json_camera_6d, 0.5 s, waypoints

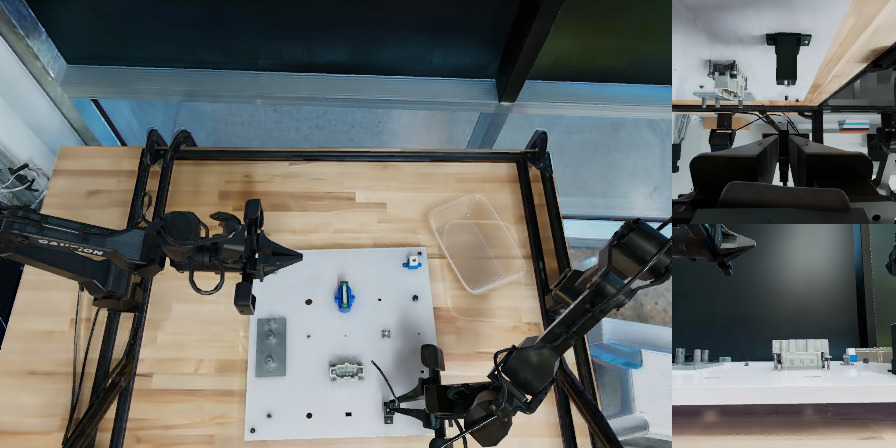R 105 317 870, -90 20 39, 2 90 -43, 7. Camera 1044, 1 -43 -90
{"arm": {"position": [0.105, 0.317, 0.870], "rotation": [0.443, 0.377, 0.814, 0.017, 0.904, -0.428], "gripper": 0.007}}

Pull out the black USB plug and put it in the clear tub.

{"arm": {"position": [0.182, 0.172, 0.934], "rotation": [0.609, 0.676, 0.414, -0.465, 0.728, -0.504], "gripper": 0.000}}
